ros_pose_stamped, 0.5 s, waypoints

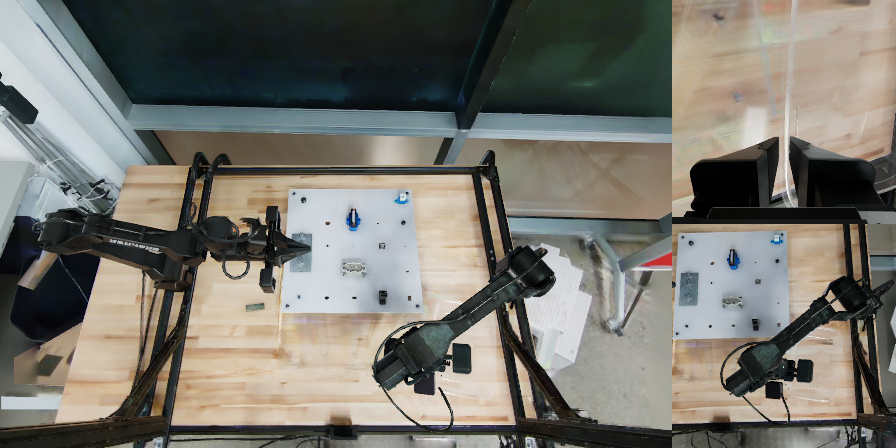R 254 215 96, -31 5 -95, -94 12 32, 7. Camera 477 301 1030, 0 -43 -90, -100 0 0
pose: {position: {x: 0.2541, y: 0.2152, z: 0.0960}, orientation: {x: 0.652, y: -0.741, z: -0.123, w: 0.104}}
gripper: {position: 0.0070}

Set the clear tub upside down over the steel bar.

pose: {position: {x: 0.3112, y: 0.2080, z: 0.2075}, orientation: {x: 0.678, y: -0.728, z: 0.068, w: -0.071}}
gripper: {position: 0.0000}
